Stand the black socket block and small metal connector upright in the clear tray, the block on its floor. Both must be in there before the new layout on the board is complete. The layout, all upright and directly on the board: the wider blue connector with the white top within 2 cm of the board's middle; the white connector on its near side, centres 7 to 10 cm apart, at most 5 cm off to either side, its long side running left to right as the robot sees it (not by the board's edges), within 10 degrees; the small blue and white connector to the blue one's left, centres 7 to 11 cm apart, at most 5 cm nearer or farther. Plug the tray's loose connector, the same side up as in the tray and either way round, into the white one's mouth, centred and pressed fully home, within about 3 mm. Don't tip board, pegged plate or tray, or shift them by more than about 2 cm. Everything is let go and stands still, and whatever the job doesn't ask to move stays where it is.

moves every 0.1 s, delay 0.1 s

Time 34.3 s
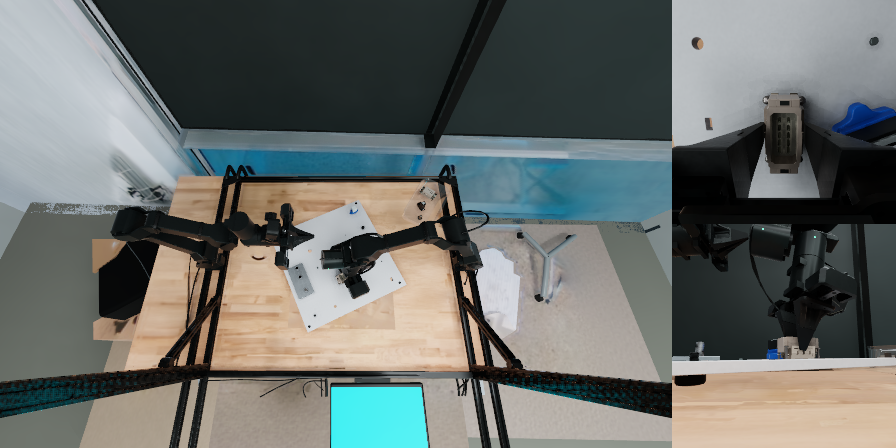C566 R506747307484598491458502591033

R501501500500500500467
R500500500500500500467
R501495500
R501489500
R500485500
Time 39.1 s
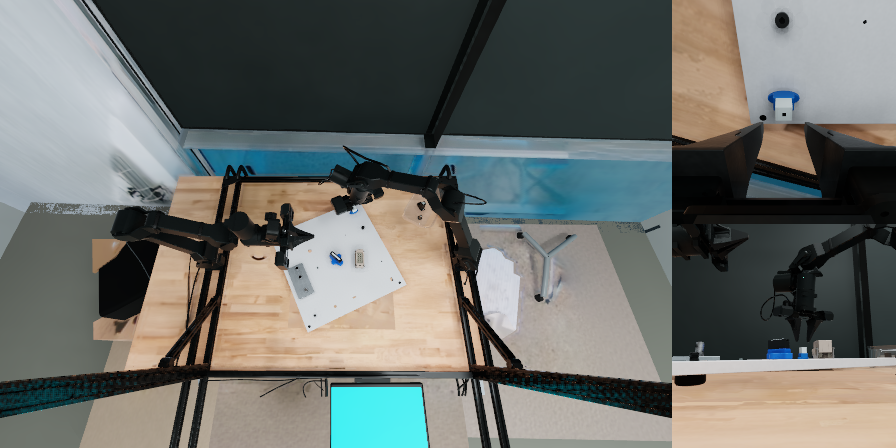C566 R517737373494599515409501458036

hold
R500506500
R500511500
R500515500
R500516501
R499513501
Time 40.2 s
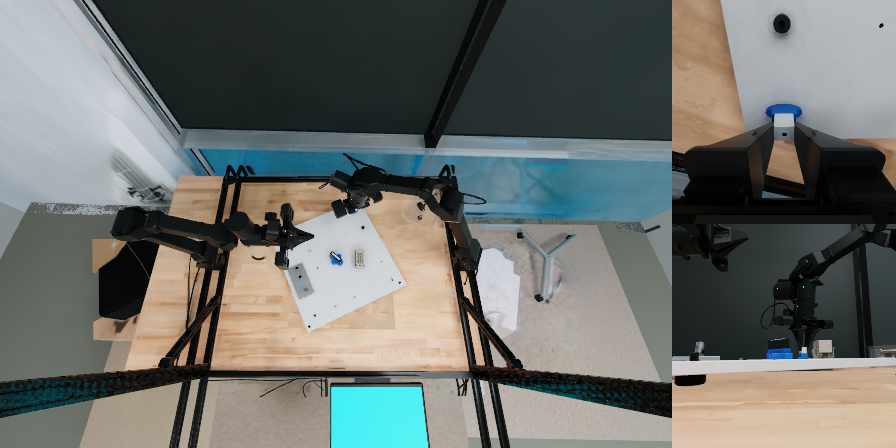C566 R517744373493599516409500458016

R500500500500500500484
R500500500500500500484
R500492500
R501483499
R500465500
R501452499
R500458500
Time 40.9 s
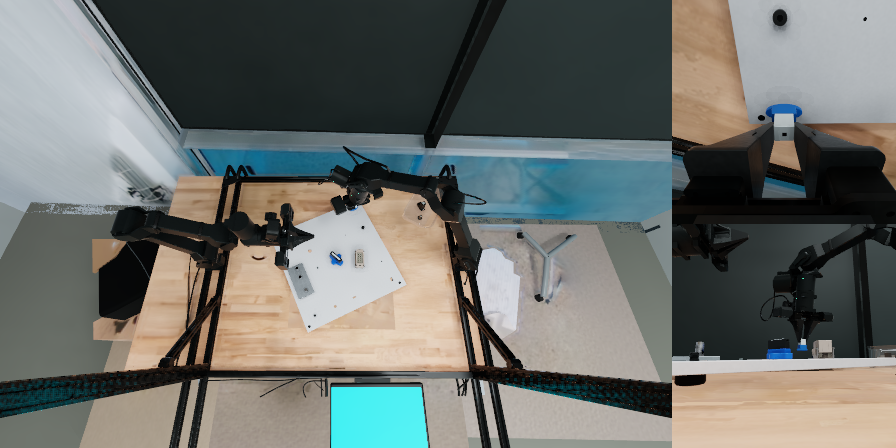C566 R516735373493598516409500459016

R502471499
R500487500
R500496500
hold
hold
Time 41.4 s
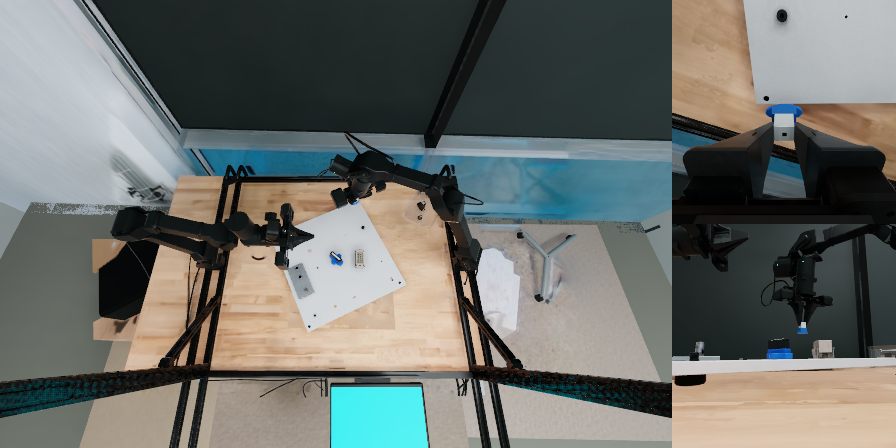C566 R517725373493599516409500459016

hold
R500501493500499500490
R500501487500498500490
R500500470500495500490
R500499457500493500490
R500500444500491500490
R499501438500490500490
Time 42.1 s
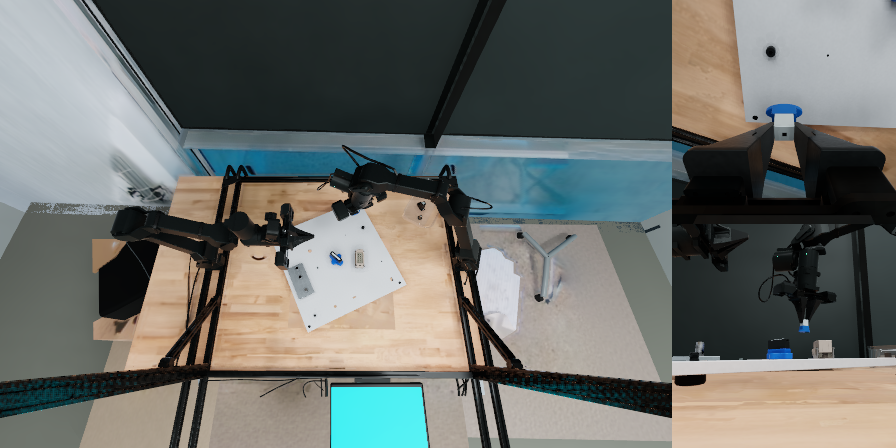C566 R517725360492599515412501452016

R494500436500489500490
R489499436500489500490
R482498438500489500490
R478498439500490501490
R473499441500490501490
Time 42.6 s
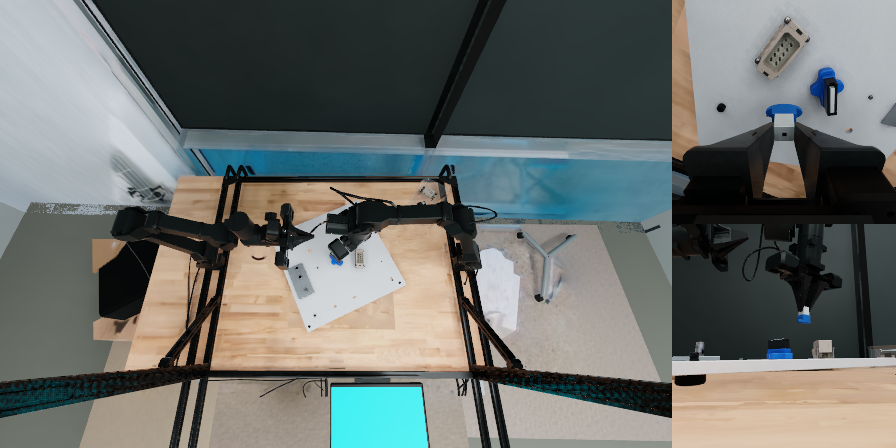C566 R512725328490599513423501436016

R470501443500491500490
R472511450500492500490
R476519456500493500490
R484531474500496500490
R491537487
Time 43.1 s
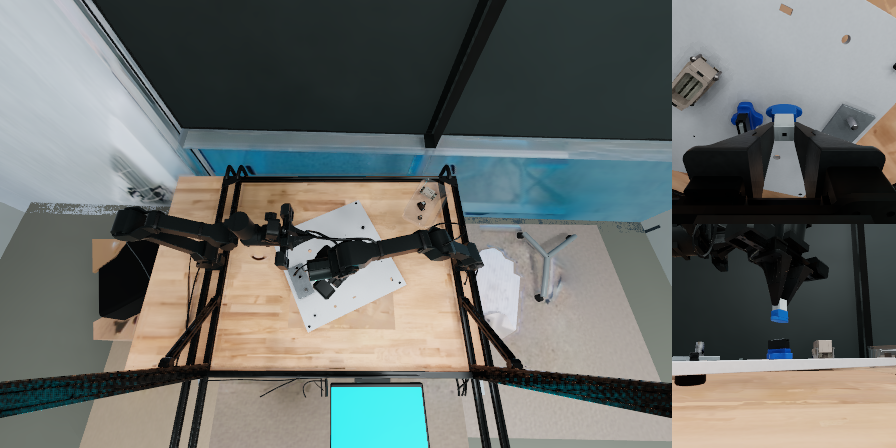C566 R500731303488599512433501426016

R496532498
R499523499
R499513499
R500508499
R500503500500499501515
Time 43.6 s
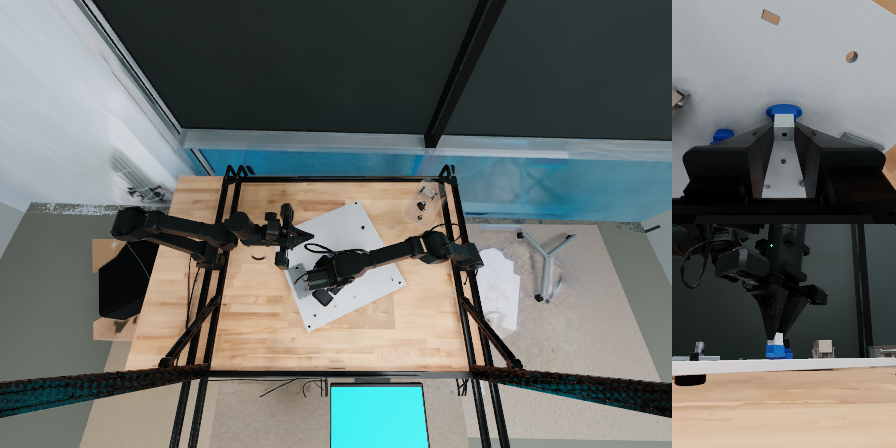C566 R499743301488599512433501426016

R500501501500500500515
R499499500500500500513
hold
hold
hold
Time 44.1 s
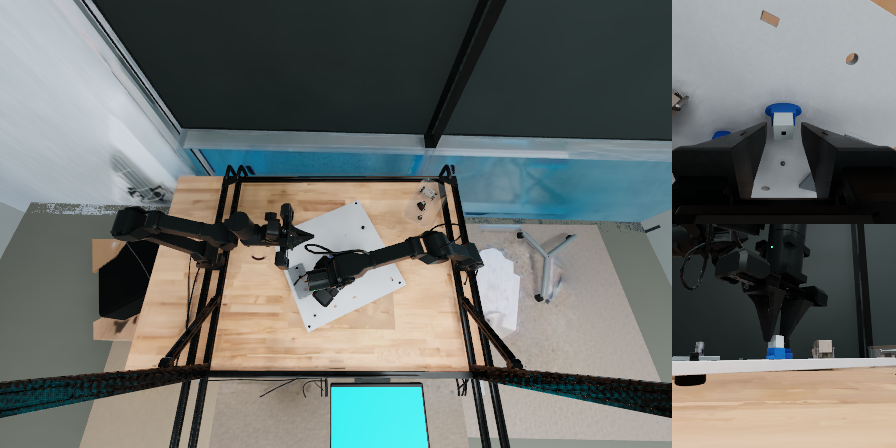C566 R499744301488599512433501425030

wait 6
R501492500
R501484500
R504478504
R508477508499499500500
R522487523498499498500
R534497535498499497500
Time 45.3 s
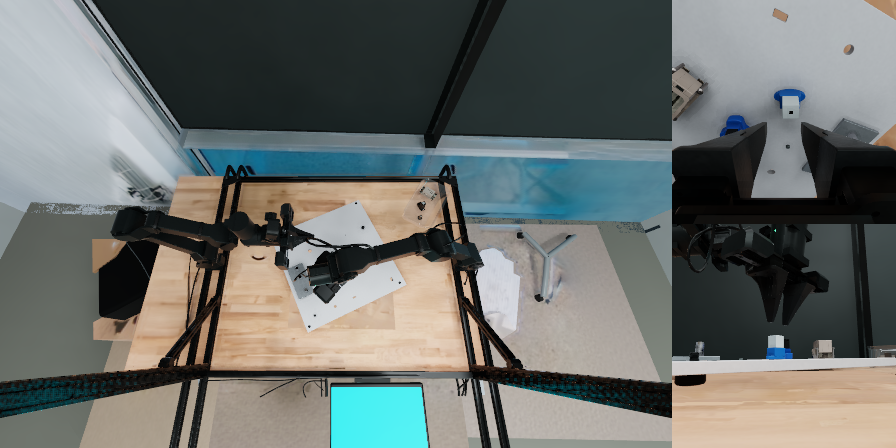C566 R501736304488599511434501425030

R544503546498499495500
R548502550498499496500
R550502552497498496500
R550503551497498495500
R550502550497499495500
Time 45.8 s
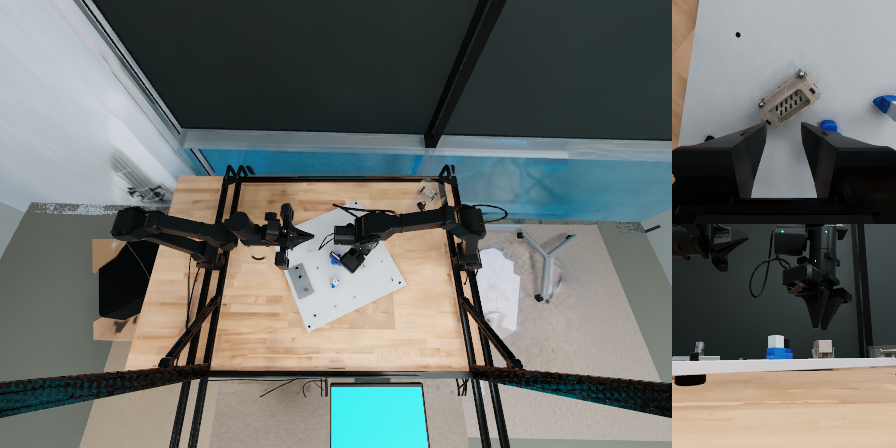C566 R523735327495600506435501424030

R550502551497499496500
R550501552497499496511
R550501551497498496511
R551501550497498495507
R551501551497499495500
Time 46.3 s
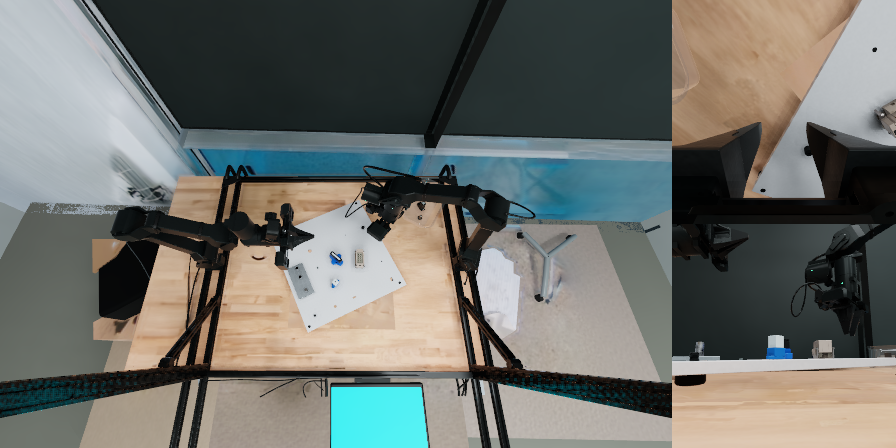C566 R548735353502600500437501423040

R550501551497499495500
R551501552497498495500
R550500551497498495500
R550500551497499495500
R547500547497499496500
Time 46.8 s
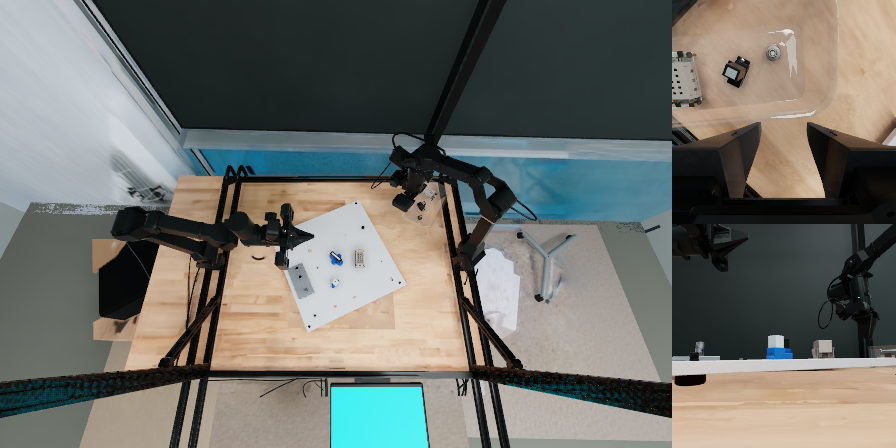C566 R572735379509599494439501421040

R544500543497499496500
R530500530497499497500
R519500520
R508500508
R503499502
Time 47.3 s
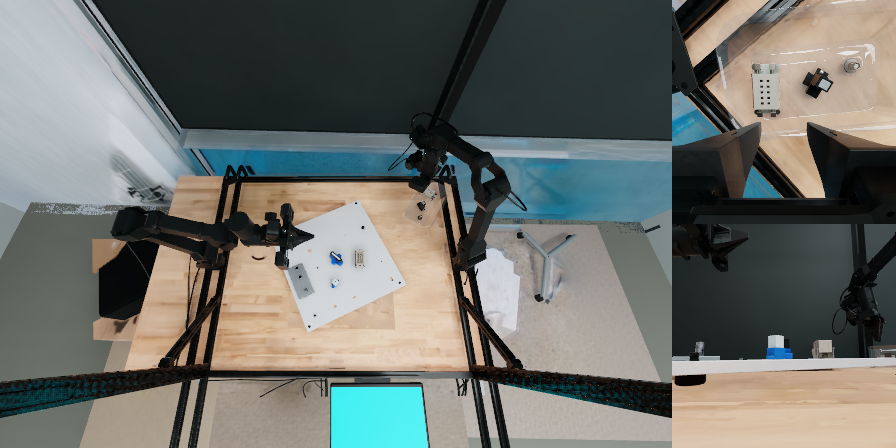C566 R588736396513599490439500421040

hold
hold
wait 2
R509505500
R518510499500500499500
R521518498
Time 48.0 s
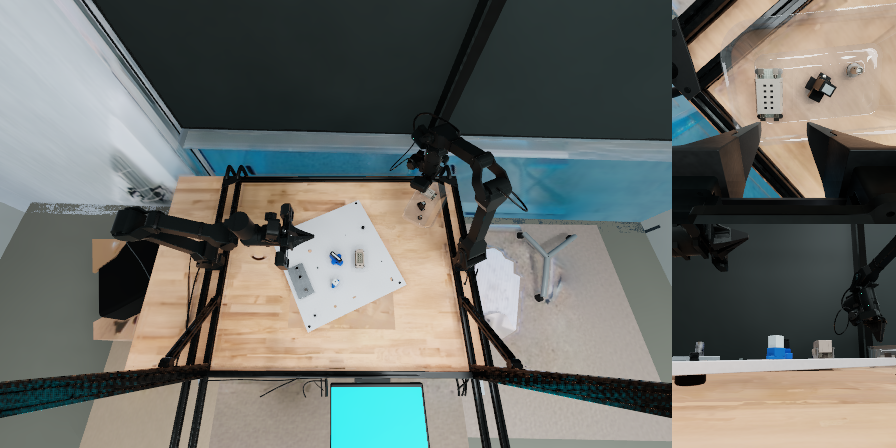C566 R590737395513599490439500421040

R517524499
R509523500
R503519500
R500515500
R500513500
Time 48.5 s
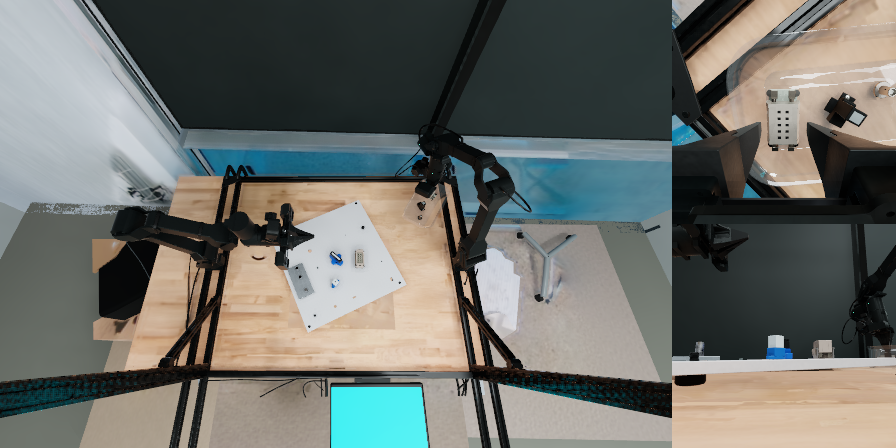C566 R596746395514599490440501420040

R500511499
R499509498
R499507498
R499505498
R500503499499500500460
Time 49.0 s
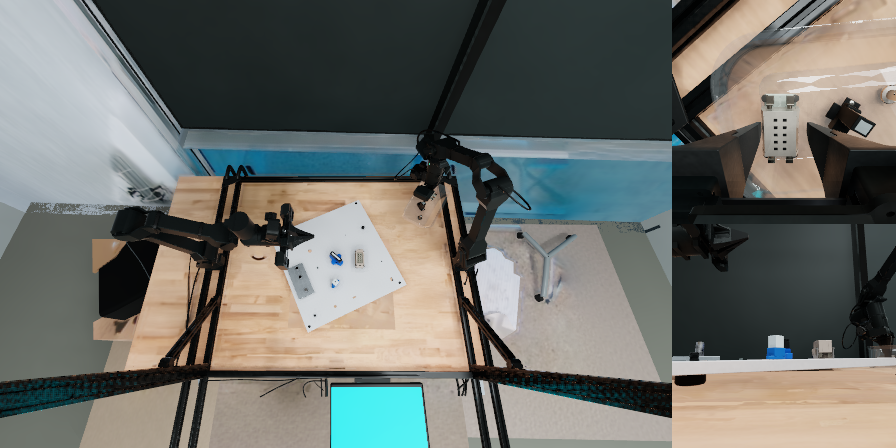C566 R595751394514599490440500420040

R500501499499500500460
R500500500500500500468
R500500500500500500467
R500501500500500500467
R500493499
R501485500
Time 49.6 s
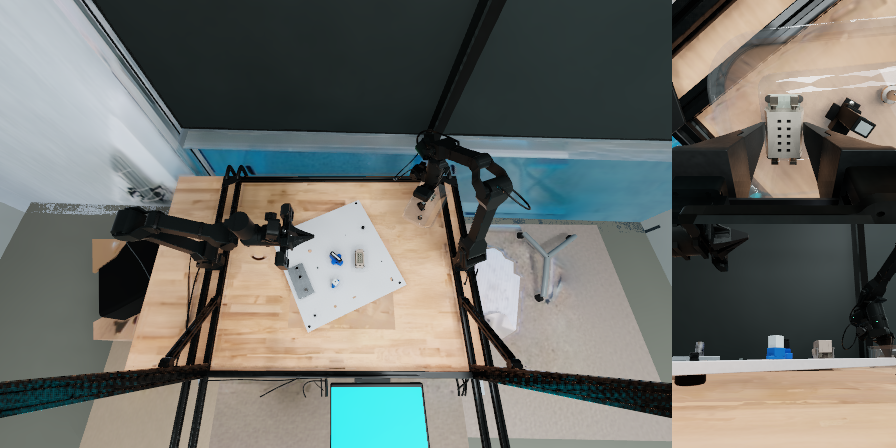C566 R595751395514599490440500420033

R500468501
R500456499
R500462500
R500474500
R500488500
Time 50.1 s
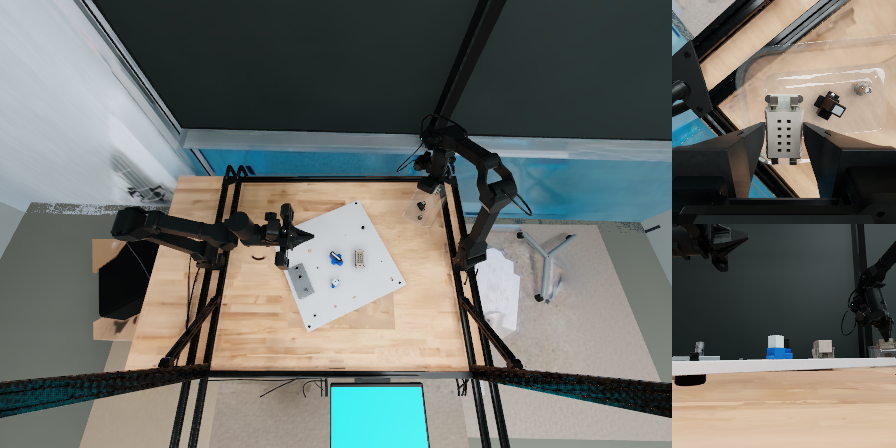C566 R595736394514598489440500420033

R499496500
hold
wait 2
R494499494500502500490
R488499489500504500490
R474500476500509500490
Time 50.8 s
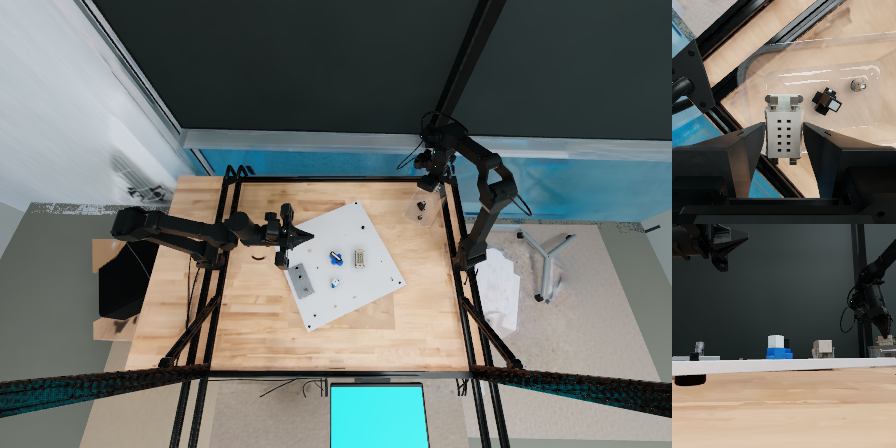C566 R594734394514598490438501421033

R463500465500513501490
R453500455500517501490
R449500451499519501490
R447500450499519501490
R447499450499519502490
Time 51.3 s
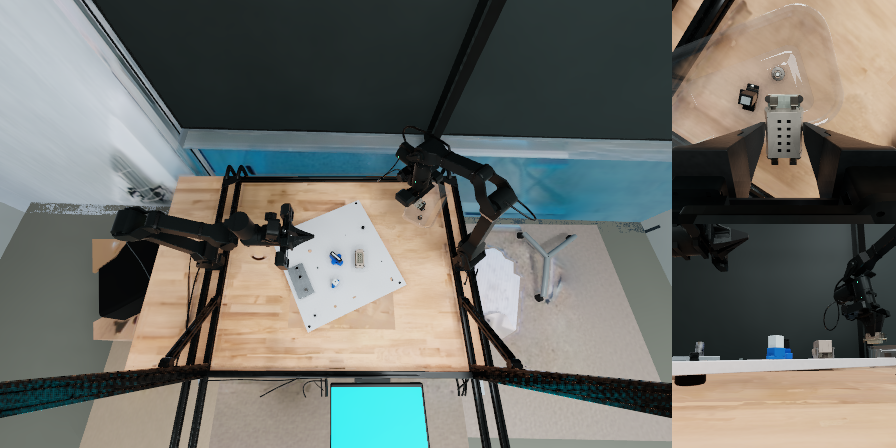C566 R573734374511598487420501439033

R447499449499519501490
R447499449499519501490
R446499450499520501490
R447498450499520501490
R447498450499519501490
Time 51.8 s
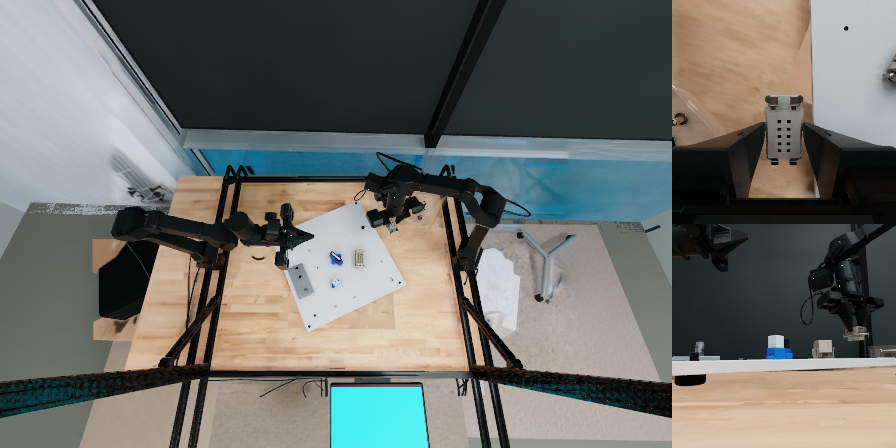C566 R547733348506598483405501468033

R447498450499519501490
R451497454499518501490
R455497457499516500490
R468499470499511500490
R480499481499508500490
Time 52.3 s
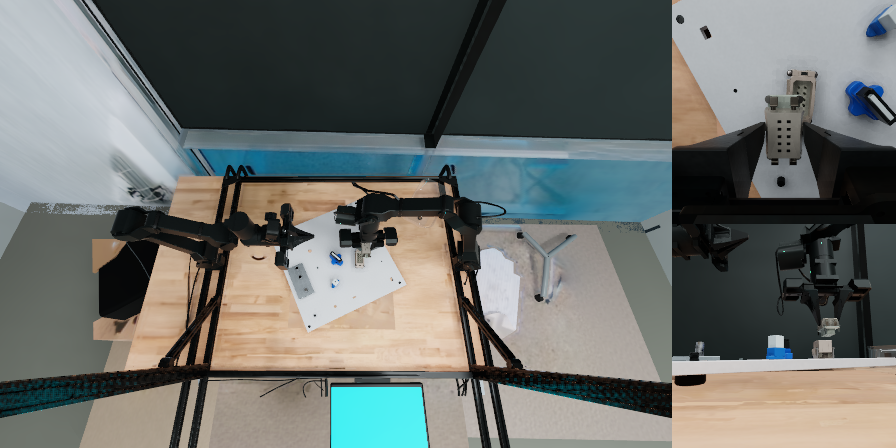C566 R524733325501598482400501498033

R492500493500504500490
R497500497
hold
hold
hold
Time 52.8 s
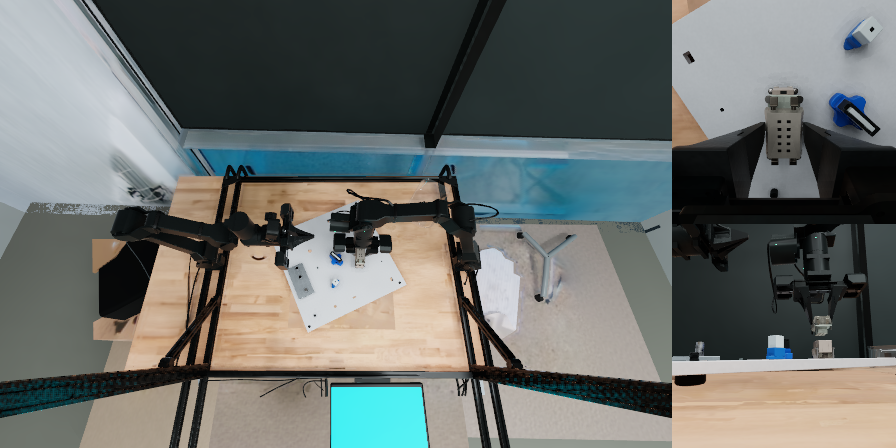C566 R520733322501598482400501503033

hold
R500502499
R500504499500499500490
R500504499
R500504499
R501505499
R500506500
R499505500
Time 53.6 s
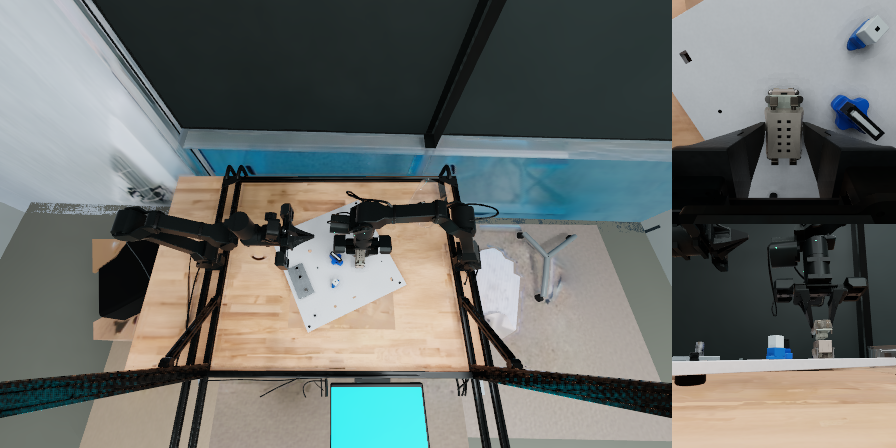C566 R520735322501598482400501502033

R500505500
R500506500
R500507500
R500504499
R500505500
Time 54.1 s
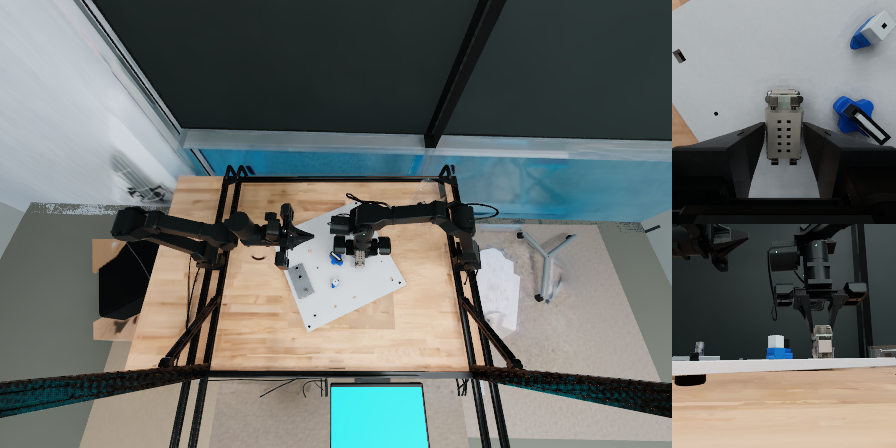C566 R520738322501598482400501502033

R500506500
R500506500
R500505500
R501503499
hold
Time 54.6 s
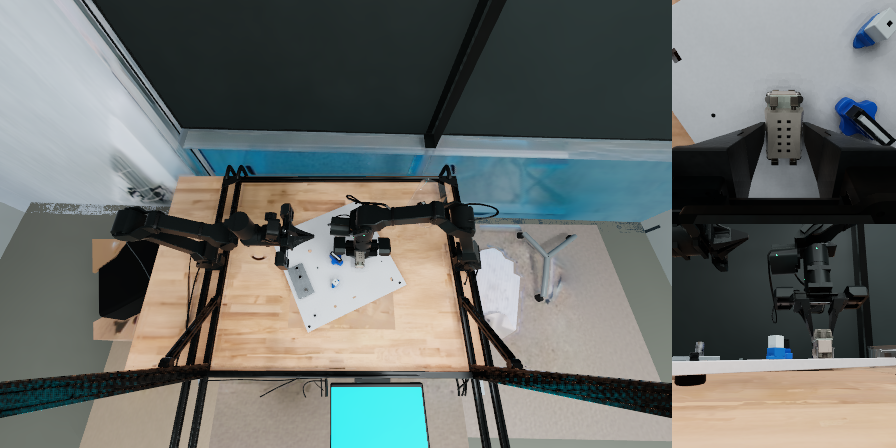C566 R520739322500598482400501502033

R501502499
R500502500
R500503500
R501502499
R501502499
R500502500
R500502500500500500516
R500503499500500500516
R501494499500500499514
R501484499
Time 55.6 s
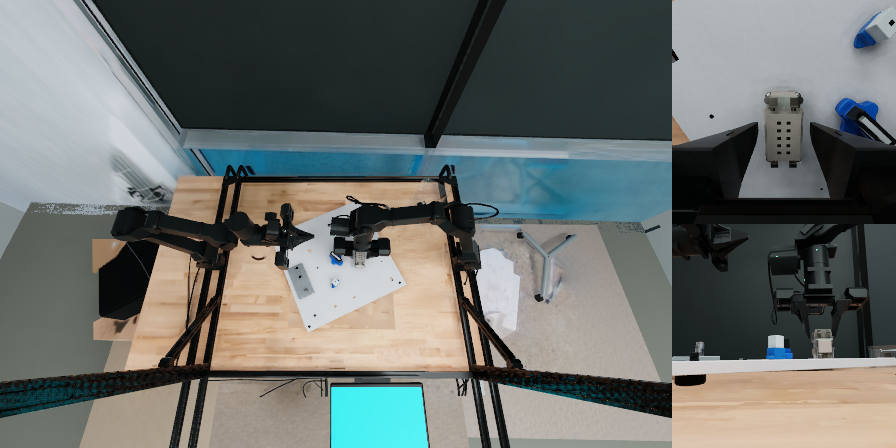C566 R520740322500598482400500502047

R505467506502500500500
R510456513504500501500
R521459529509500500500
R529469541513500499500
R523481535511501499500
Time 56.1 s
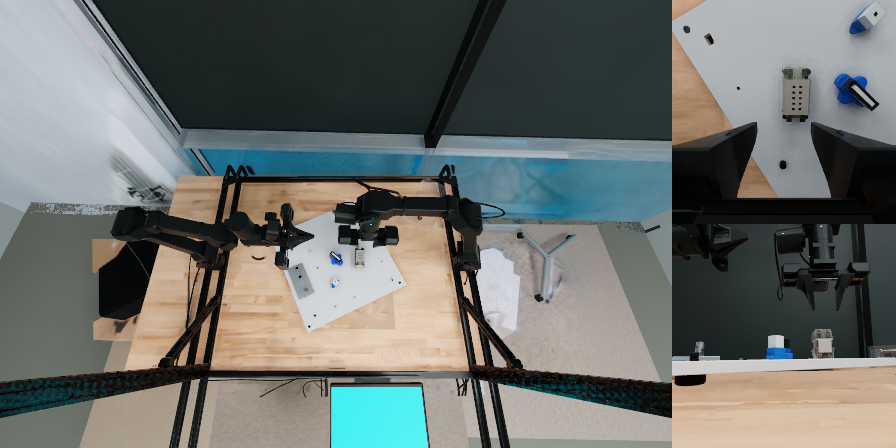C566 R526723329501599490400501502048

R515488523508501500500
R507496509503500500500
R502499503
hold
hold
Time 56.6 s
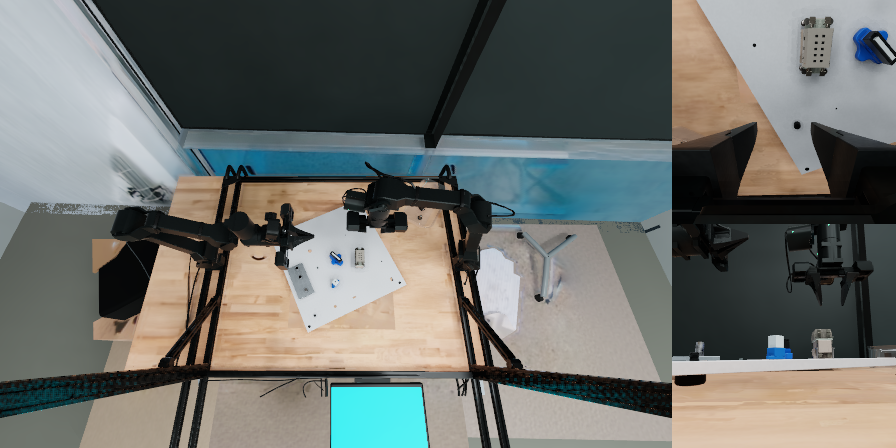C566 R531719338501600499400501503048

hold
hold
hold
hold
hold
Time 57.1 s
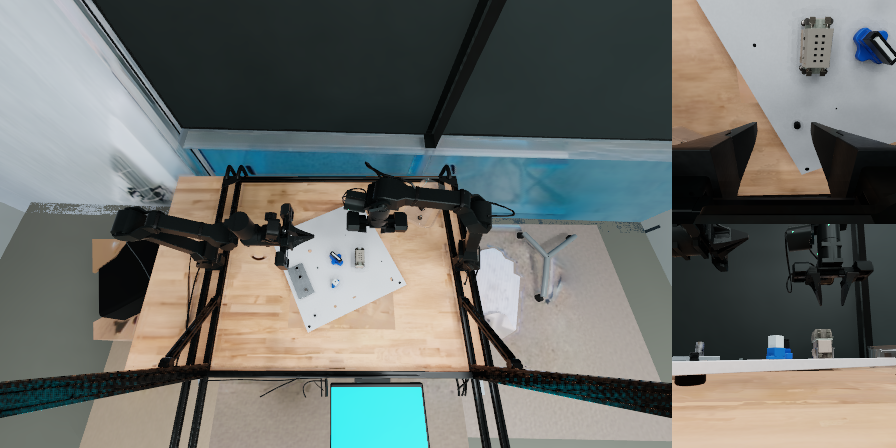C566 R531719338501600499400501503048

hold
hold
hold
hold
hold
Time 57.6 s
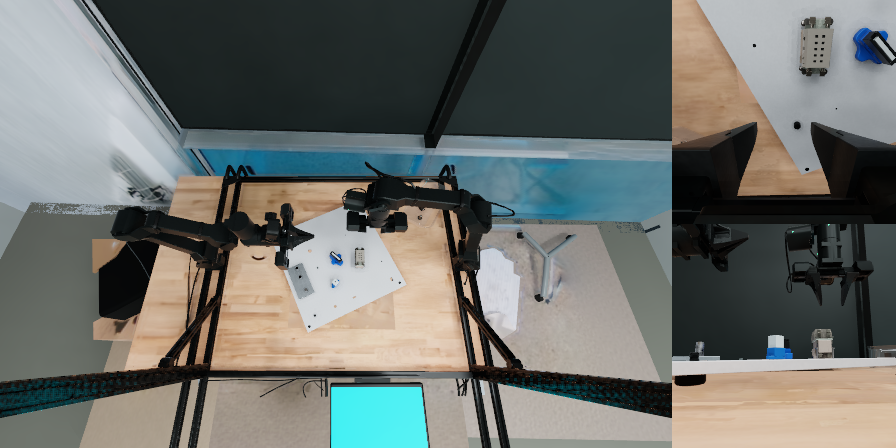C566 R531719338501600499400501503048

hold
hold
hold
hold
hold
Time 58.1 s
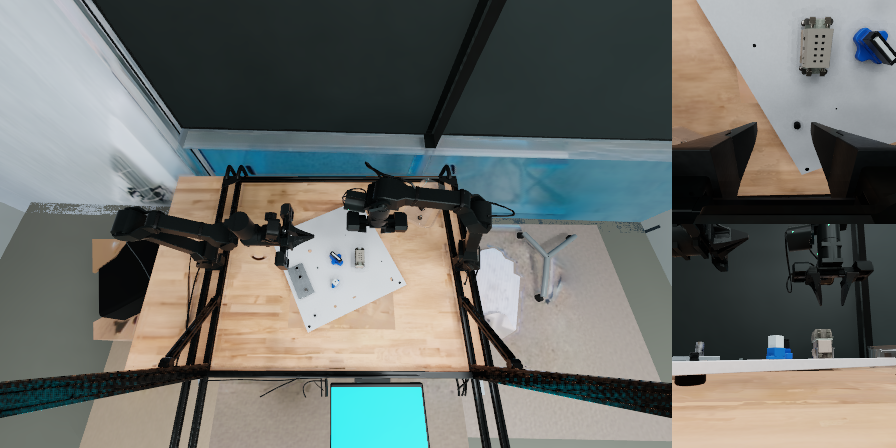C566 R531719338501600499400501503048

done
